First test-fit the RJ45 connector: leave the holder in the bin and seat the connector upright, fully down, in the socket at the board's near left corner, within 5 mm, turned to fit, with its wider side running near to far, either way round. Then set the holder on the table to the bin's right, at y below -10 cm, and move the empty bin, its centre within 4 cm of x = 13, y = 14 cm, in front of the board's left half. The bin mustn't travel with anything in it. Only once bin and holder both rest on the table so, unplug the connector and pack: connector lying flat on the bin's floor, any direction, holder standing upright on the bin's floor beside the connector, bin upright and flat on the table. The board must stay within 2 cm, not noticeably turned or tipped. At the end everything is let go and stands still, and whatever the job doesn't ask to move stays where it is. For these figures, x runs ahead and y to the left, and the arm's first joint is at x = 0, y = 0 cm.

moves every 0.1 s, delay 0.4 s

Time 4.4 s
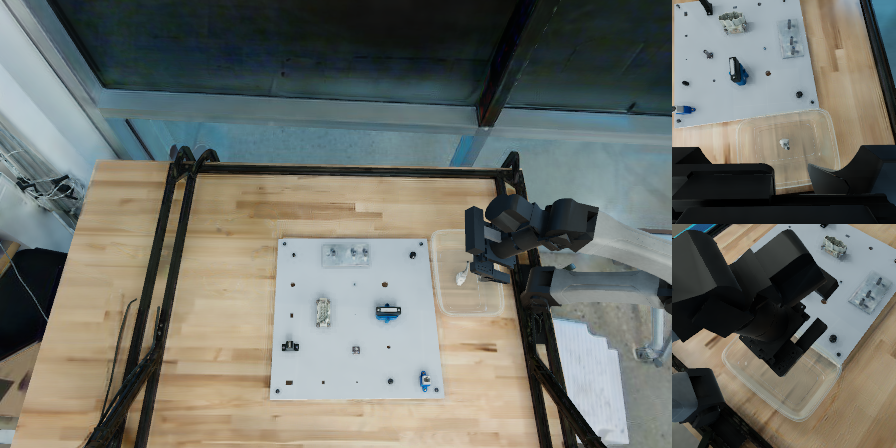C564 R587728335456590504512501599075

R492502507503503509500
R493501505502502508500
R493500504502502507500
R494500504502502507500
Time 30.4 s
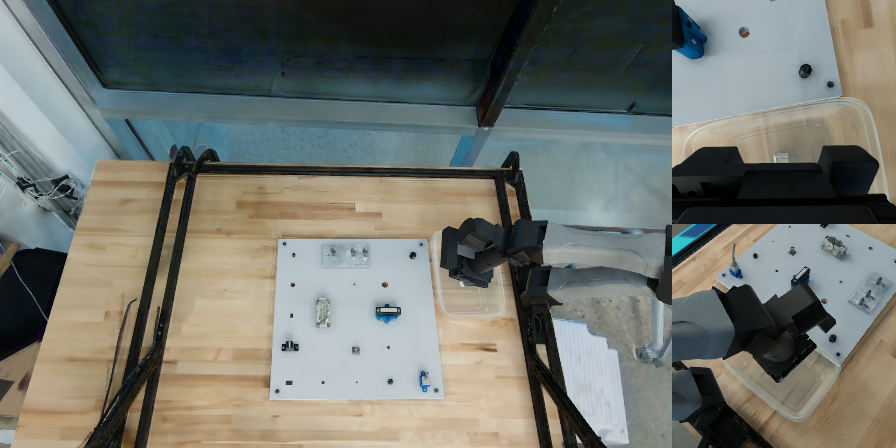C564 R586752336467594504516501599029

R499500500499500499486
hold
hold
hold
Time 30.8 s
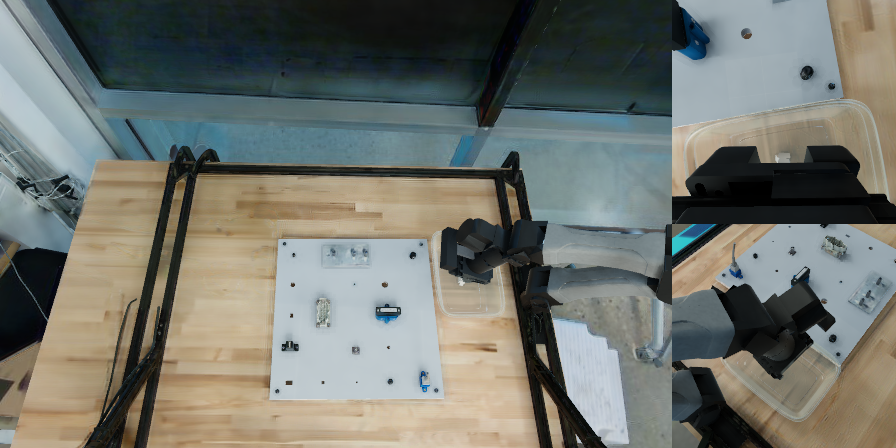C564 R586752336467594504515501599016

hold
R505493498499501497490
R510486496498501495490
R510470496498499495490
R508455496498498496490
R503448506499496499490
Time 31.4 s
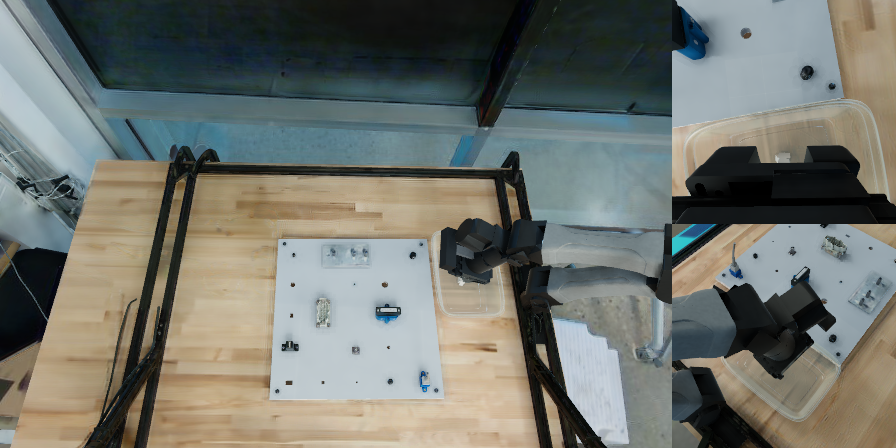C564 R585752336467594504515501599016

R502447514499495500490
R504464525498496499490
R503479531498497498490
R502491532497496498490
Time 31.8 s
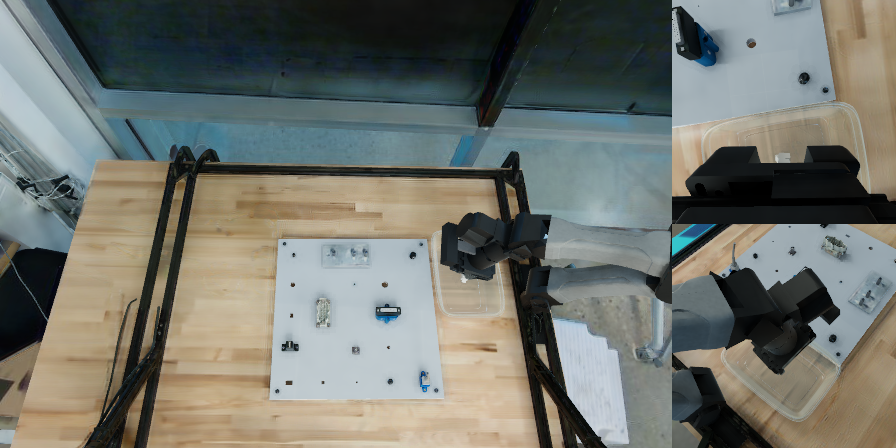C564 R585744336468595504514501599016

R500493533497495499490
R497491536498496501490
R496491536499497502490
R494493537500499502490
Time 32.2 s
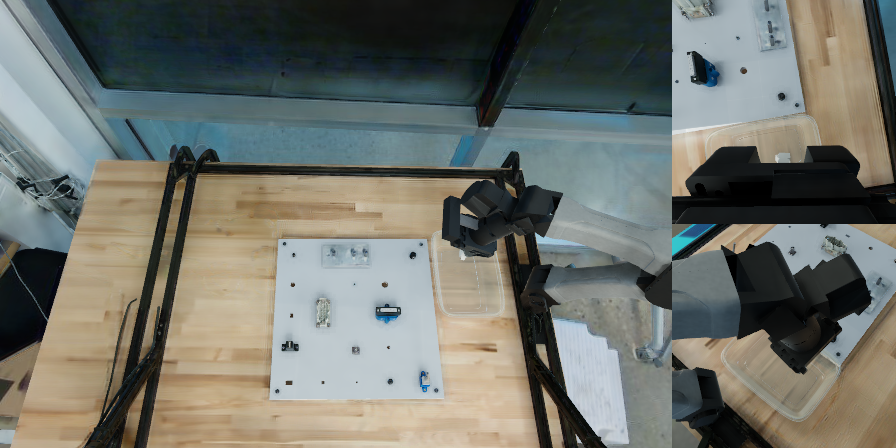C564 R583733347466594506515499599016

R493494540500500503490
R491494541501502503490
R489498544502503505490
R487502544504504506490
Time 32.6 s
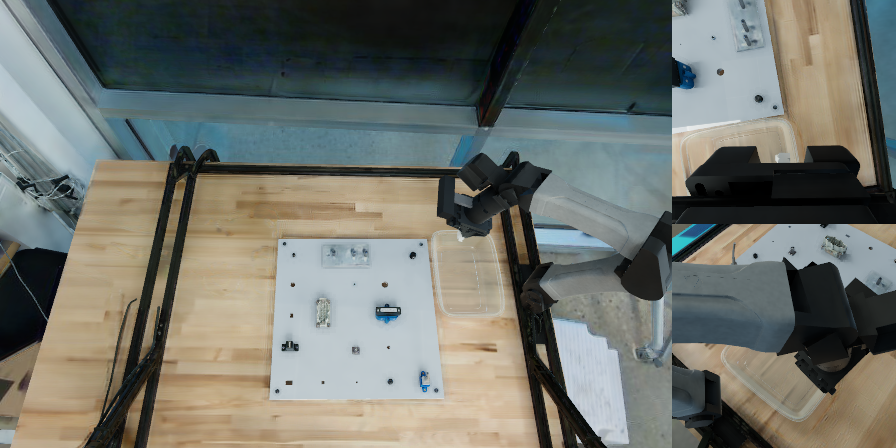C564 R583733359469595505515500599016

R488503537504503506490
R489511528504502505490
R489517521504501506490
R491513515503500505490
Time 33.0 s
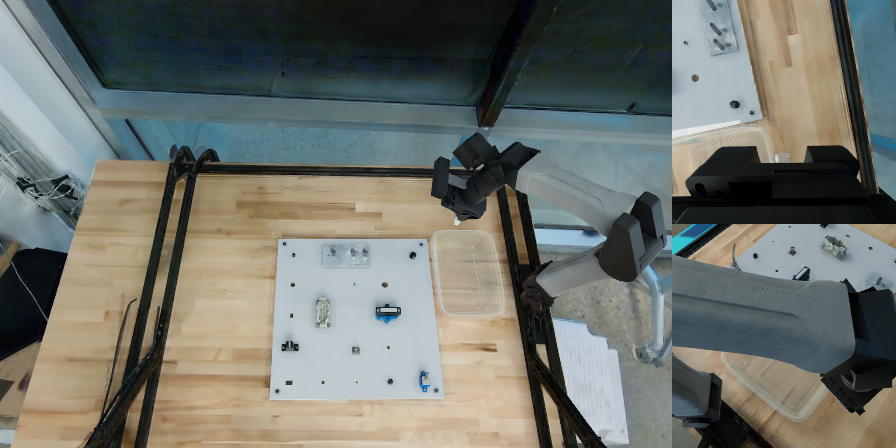C564 R582735371470595505519501598016

R496519508501500504490
R499521503
R500523501499501502490
R500519500
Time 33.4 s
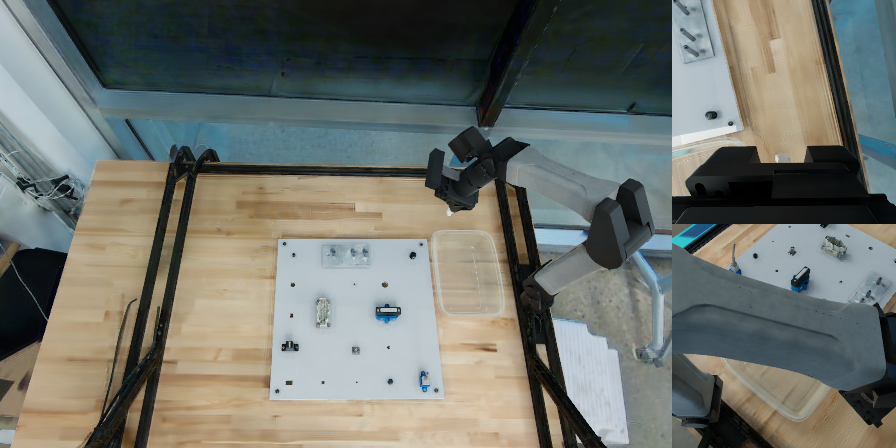C564 R579740379468594509522498598016

R500515500498501502490
R501512500
R502512498498501501490
R502511497
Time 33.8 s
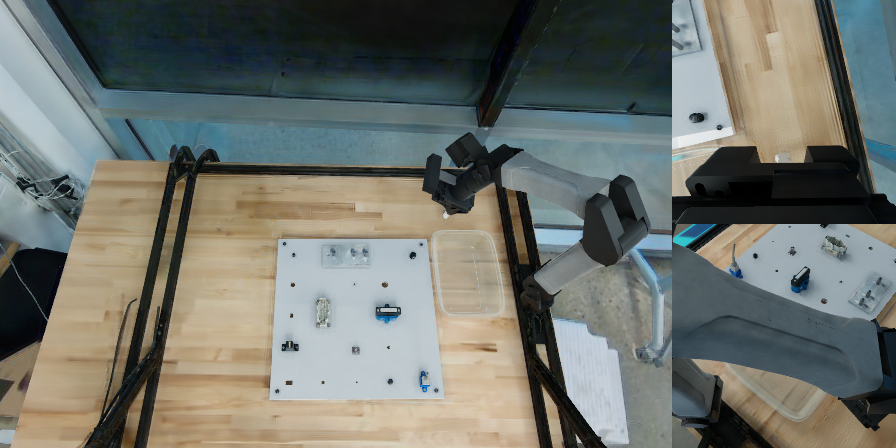C564 R579746379467594509521498598016

R503511496497501500490
R503510496497501500490
R504511495496501500490
R504509495497501500490
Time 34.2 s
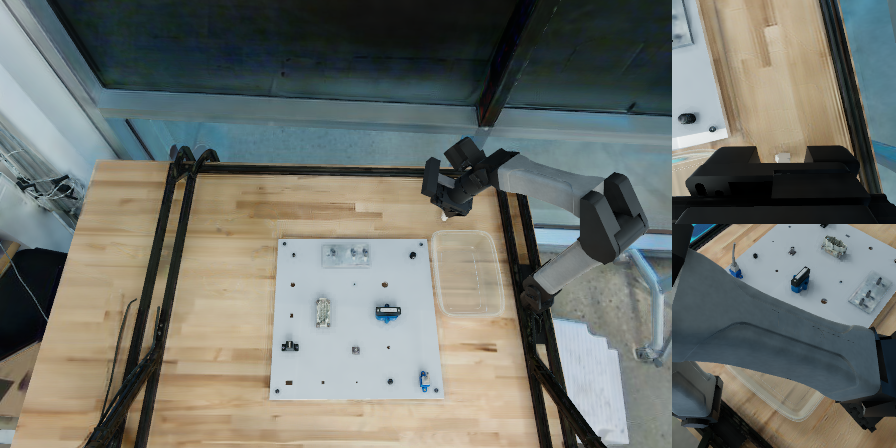C564 R579749379467594509522498598016

R503506496
R502503497
R502502498
R502503498
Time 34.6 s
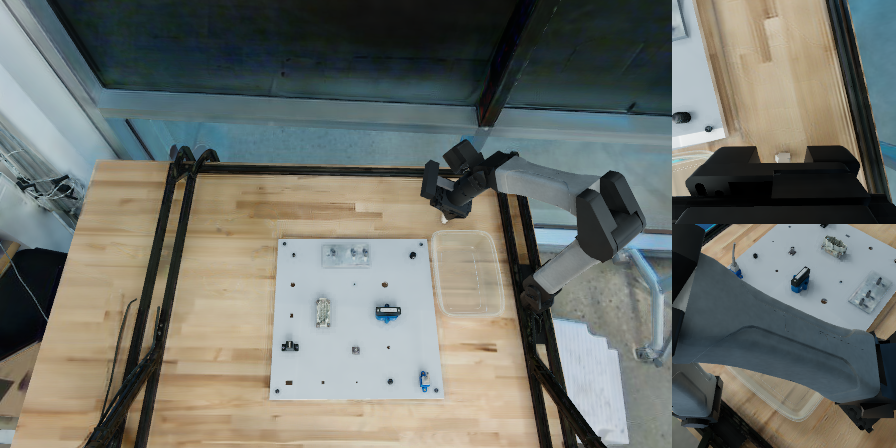C564 R580752379468594508522499598016

R502502498
R502502498
R502502497
R501502498
R501502498
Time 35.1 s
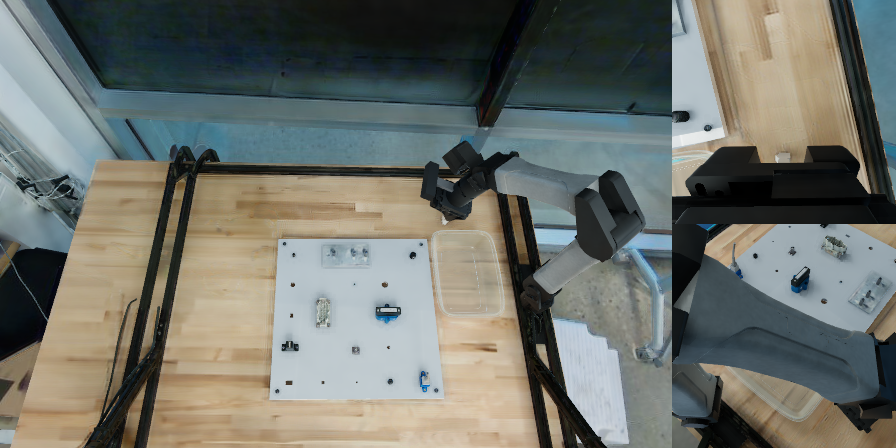C564 R580752378468595507522500598016

R501502498
R501502498
R501502498
R501502498
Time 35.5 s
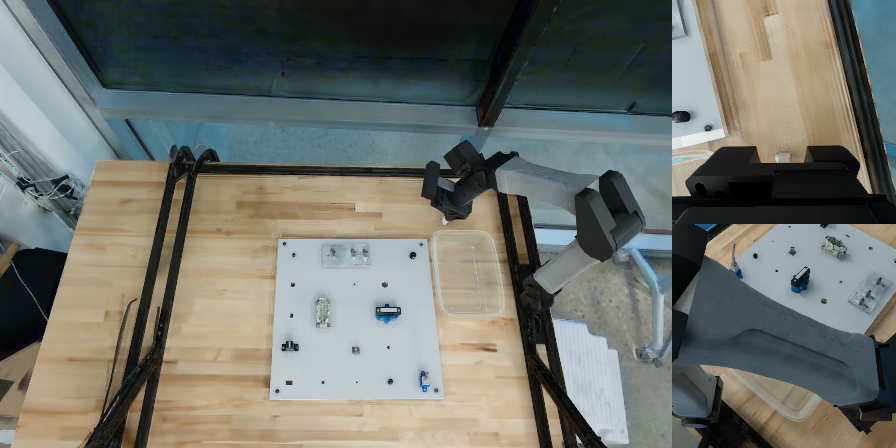C564 R580752378467594507522501598016

R501502498499500499521
R501502498499500499521
R501502498499500499520
hold
R499497501
R499497501
R499497501
R499497501
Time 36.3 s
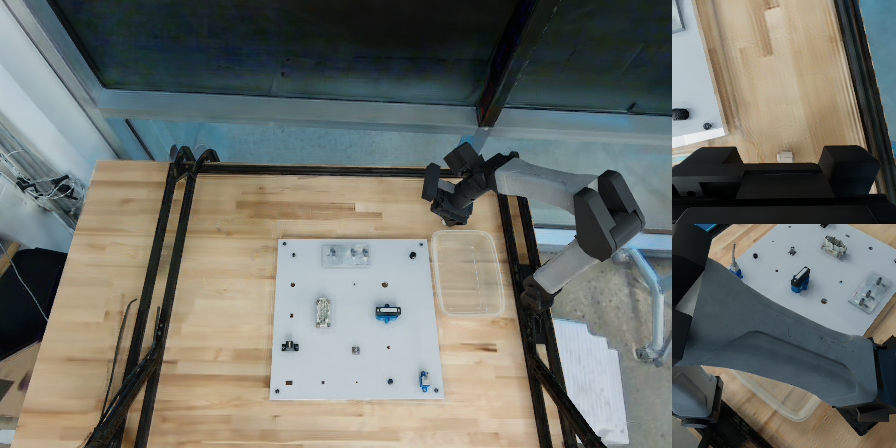C564 R581754377468595506522502597036

R499497501
R499497501
R502487497498500499506
R506477493496500498506
R505464491496499498500
R504456489497498500500
R503459485493495501505
R503464482489491502506
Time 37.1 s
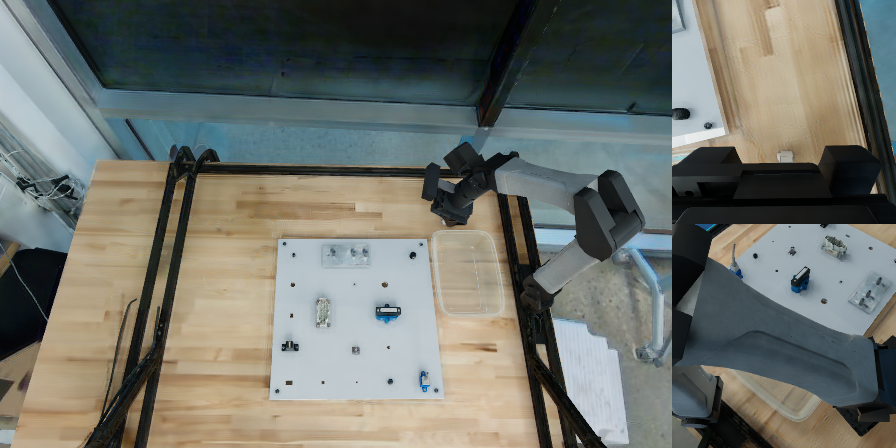C564 R581753377469595505522502597040

R505473480484489501500
R508480479481488499500
R510487477478488497500
R511489474477487497500
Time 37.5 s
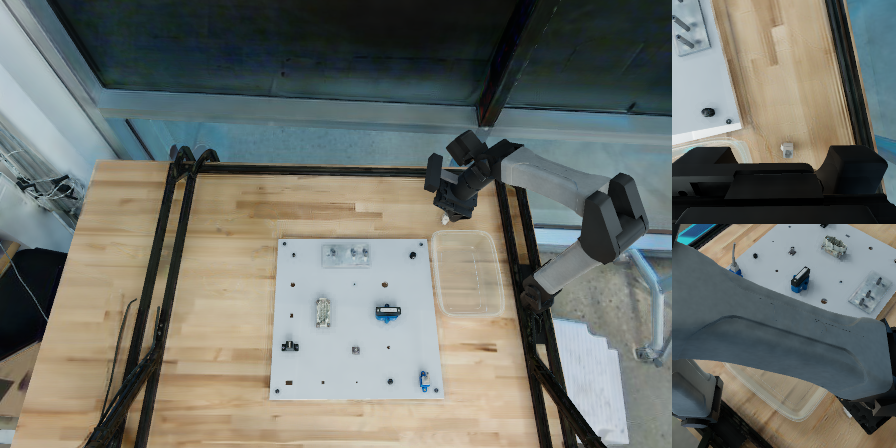C564 R580742377469595501521506598045

R511488474477487498500
R511486475477488498500
R507489482479489499500
R505492487481490499500
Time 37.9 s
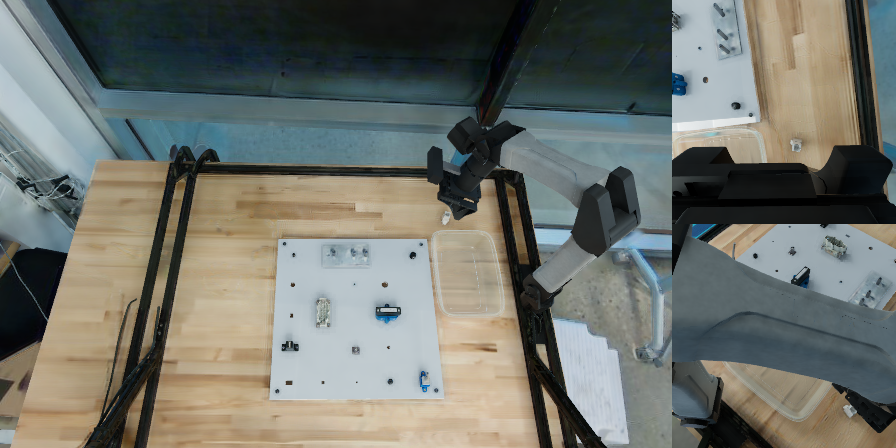C564 R581736374469594484511520597047

R504498489487493500500
R504502491492496500500
R505503492496498500500
R504506493497499500500
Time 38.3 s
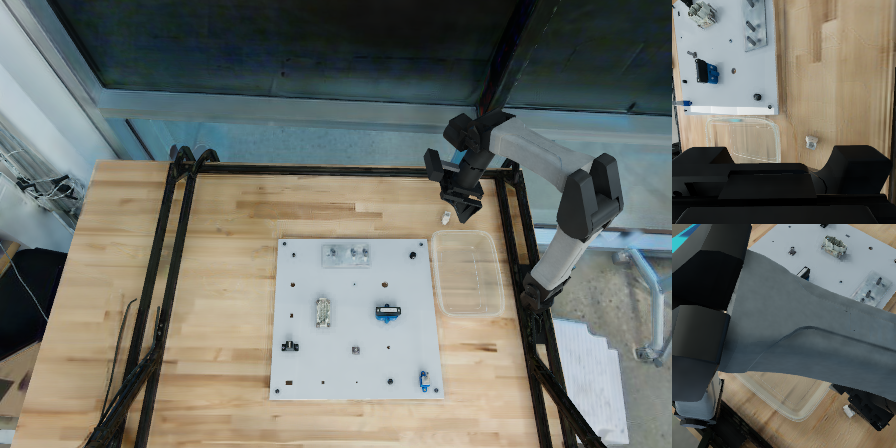C564 R582734370474589463501539592047

R505509493497500500500
R504512493
R503510495
R501508499
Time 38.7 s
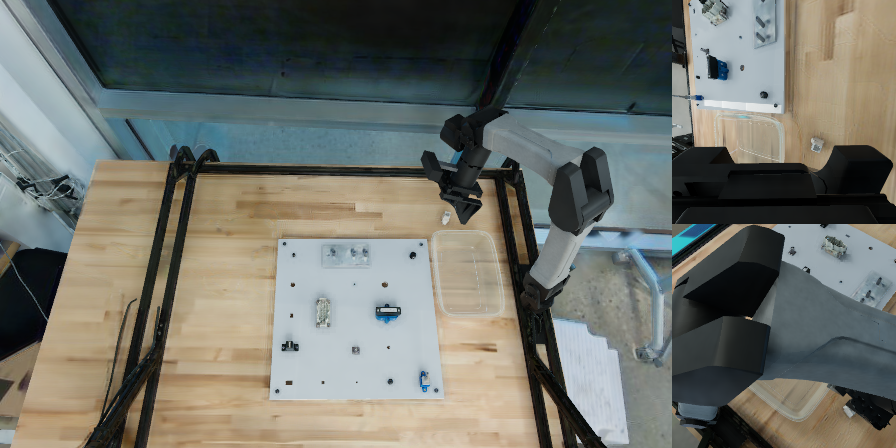C564 R582734369476587457498544590047

R499506501
R499505501
R500505501
R500505501
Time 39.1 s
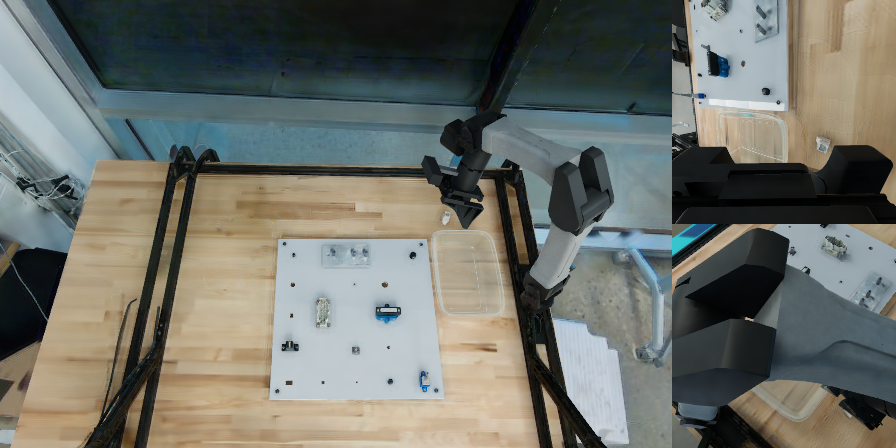C564 R583736367477586454499547588047

R500503501
R500502501
hold
hold
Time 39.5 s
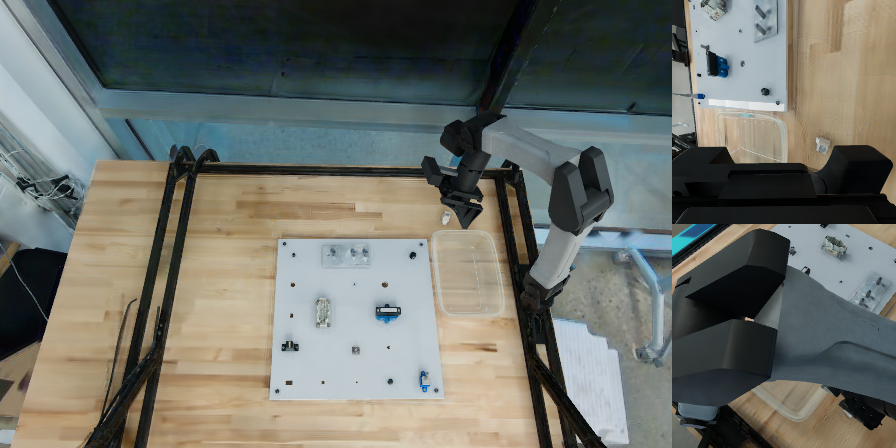C564 R583737367477586454498547588047

hold
hold
hold
hold
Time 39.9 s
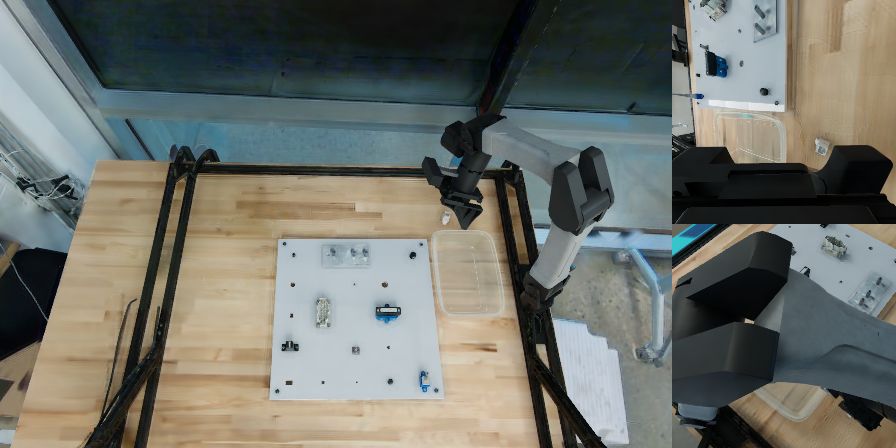C564 R583738367476585454498547588047

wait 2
R502505499502501500500
R504512498503502501500
R506516494503502501500
R505514494504503502500
R501508498505502502500
R498507500504502502500
R495507501504502501500
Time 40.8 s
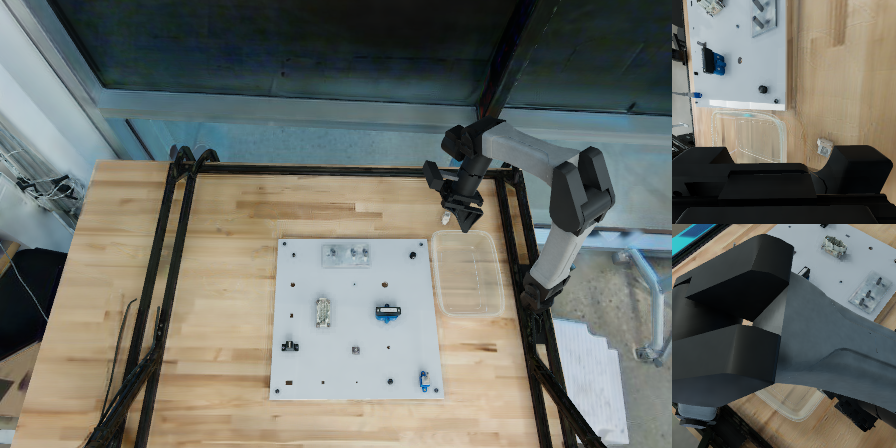C564 R584741366476585453498548588047

R495507499503502501500
R496506496501502500500
R496504496
R496503495
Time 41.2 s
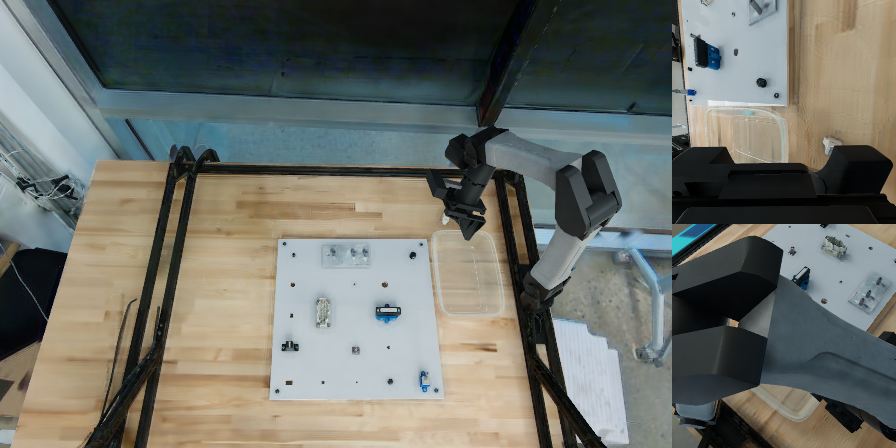C564 R586745363475586455499546589047

R496503494500501500500
R496501495
R495499497
R495498497
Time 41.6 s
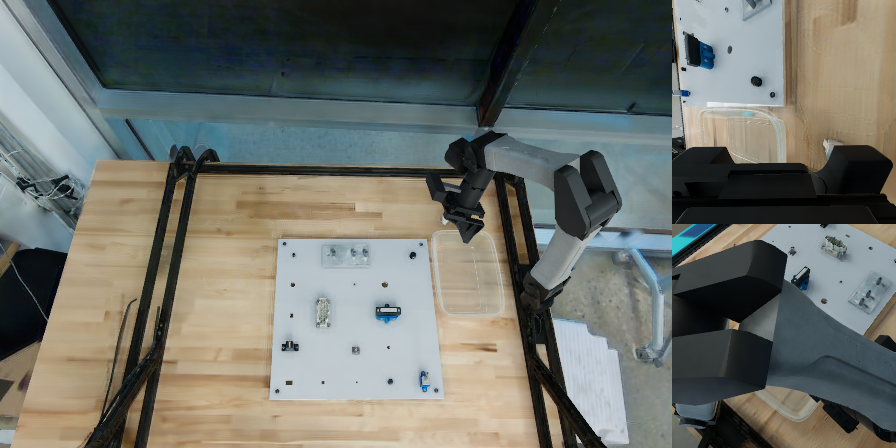C564 R587748363475586455500546589047

R495497497501500500460
R495497497501500499460
R496497498501500499468
R498498500501500500490
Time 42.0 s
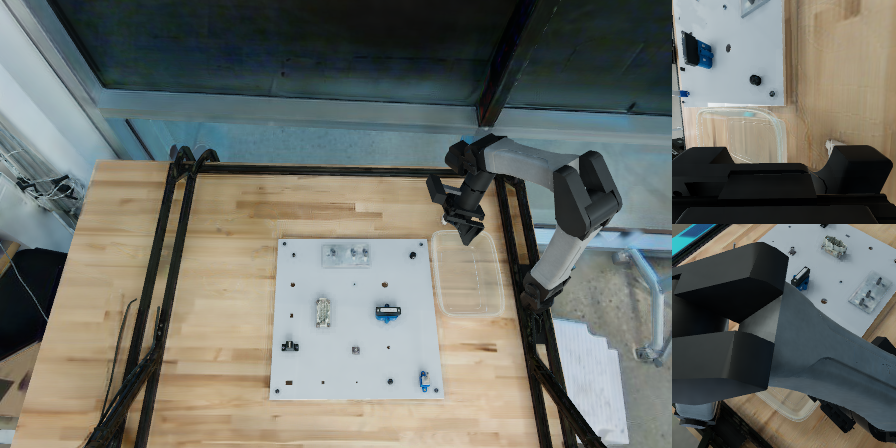C564 R587749362474585455500547588047

R500498501501500500495
hold
R501499500500500499496
hold
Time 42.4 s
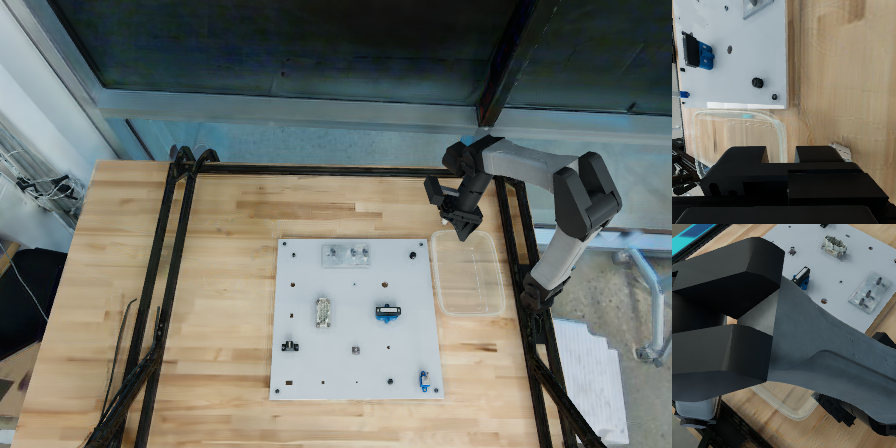C564 R585748361475586455500546589006

hold
hold
hold
R502491498499500499496
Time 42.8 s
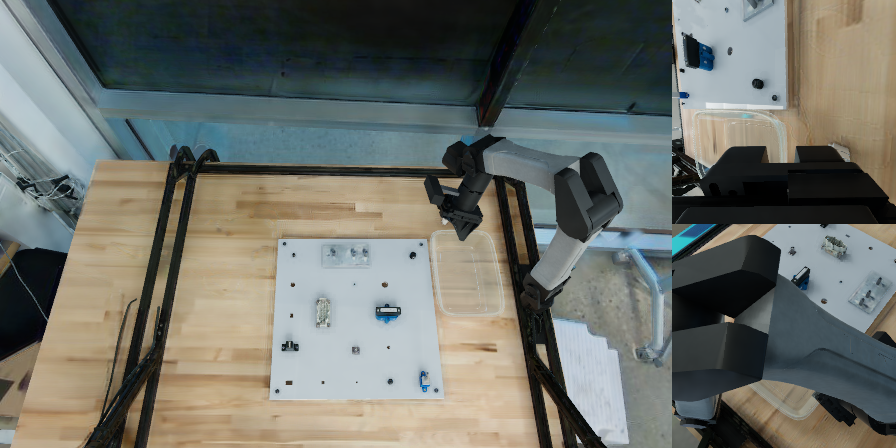C564 R585748361474586456500546589006

R504483496
R504482488499501499496
R504482479500502500496
R506488466
R510495453497503498495
R509501458496503498496
R505502461497504499496
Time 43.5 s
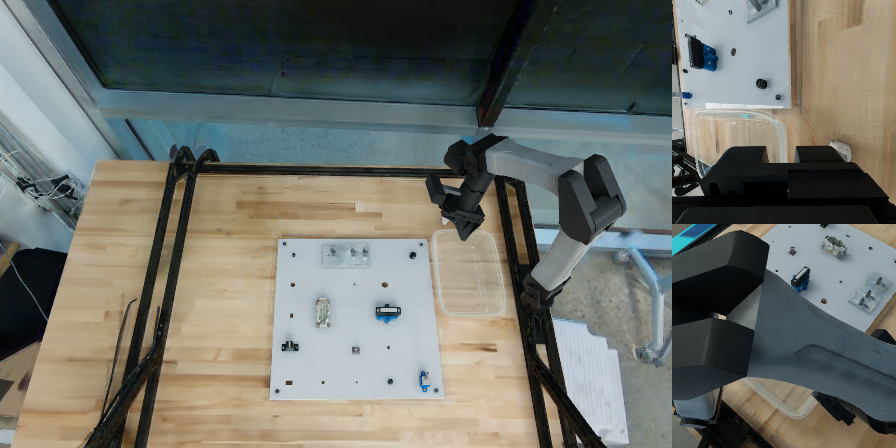C564 R585745360474586457500545590006

R503502462498504501496
R501502464498503501496
R500502463498503502496
R499504461497503502495
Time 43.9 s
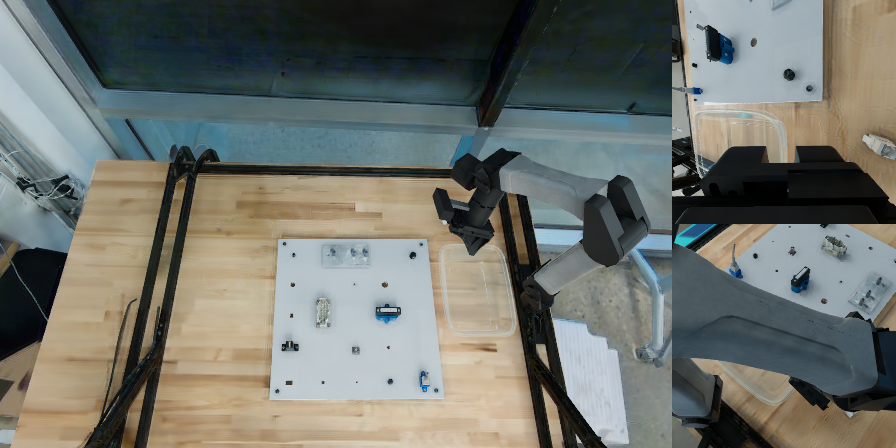C564 R588743348475587457501544590006

R499504465497503502496
R498504463497503501495
R496504463498504501496
R496504465498503501496
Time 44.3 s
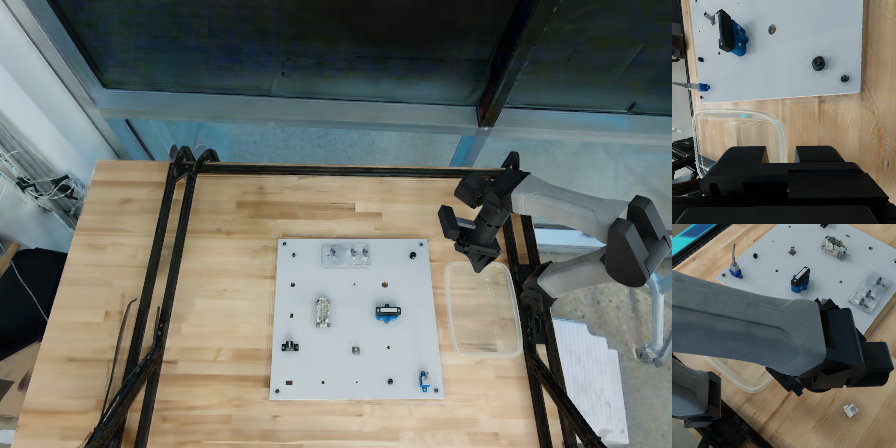C564 R590743336475587458502543590006

R497503468497505501495
R497503474497506500496
R497504476497505500495
R497504479497504500495
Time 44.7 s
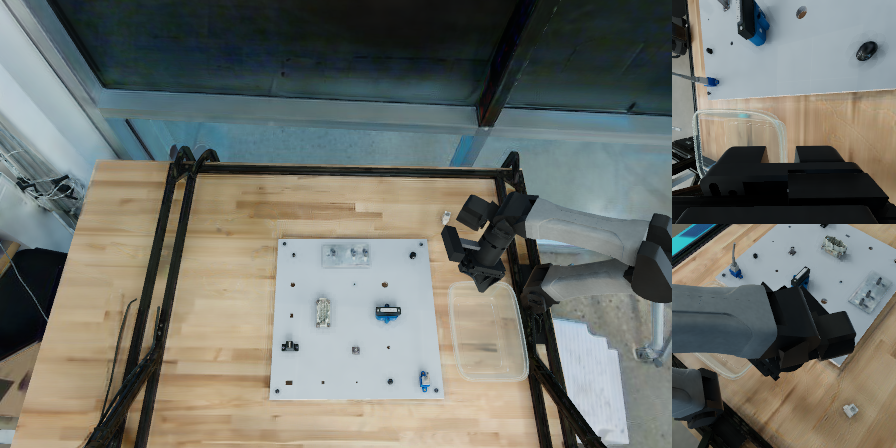C564 R591744324475588458500543590006

R497504485497504500496
R498506490498502500495
R498508493
R499509494499499501496
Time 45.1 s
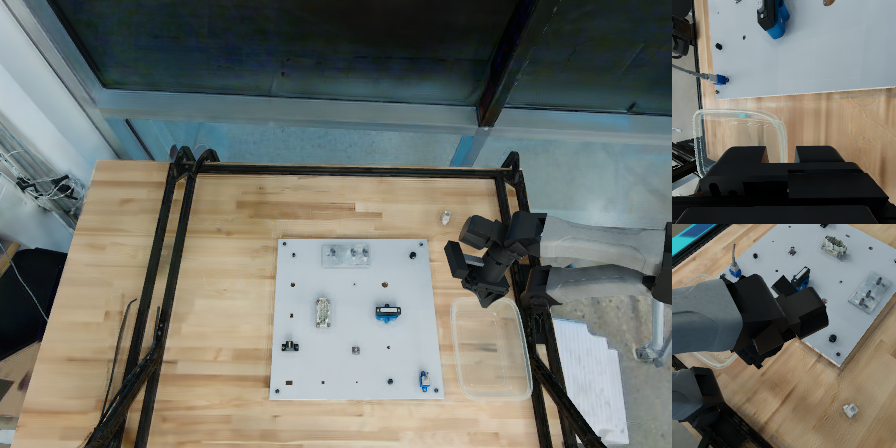C564 R591744316474587458500543590006

R500510496
R501510497499499500496
R502511498
R501509498
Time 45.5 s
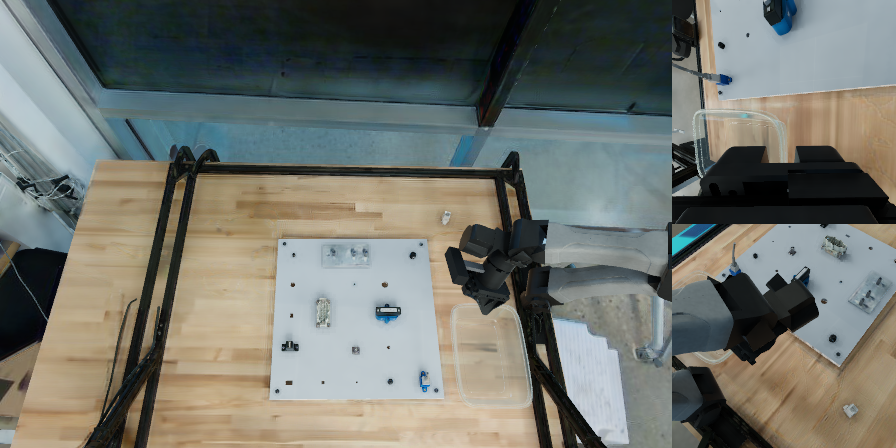C564 R592745312474587458501544590006

R500507499
R499504499
R498504499
R499504499
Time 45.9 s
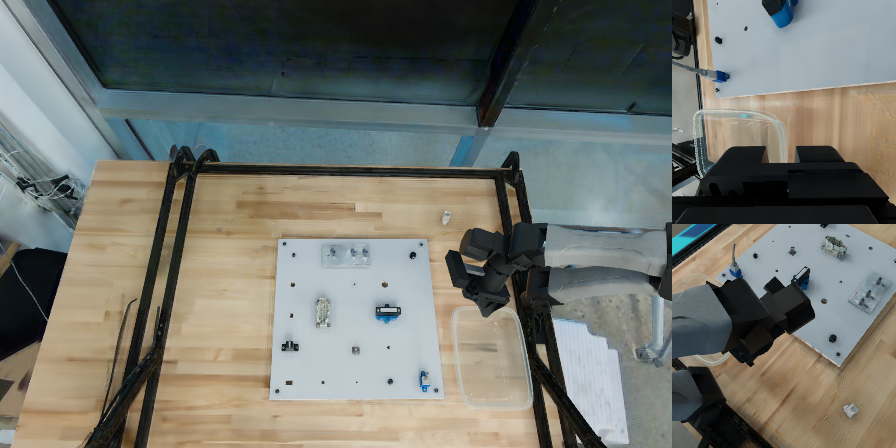C564 R592747312475587457501544590006

R499504499
R500503499
R500502499
hold
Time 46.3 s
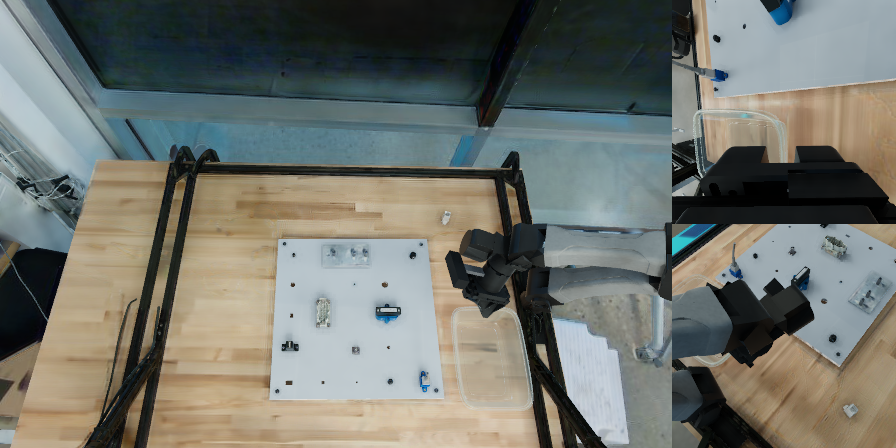C564 R592748312475587457501544590006

hold
hold
hold
hold
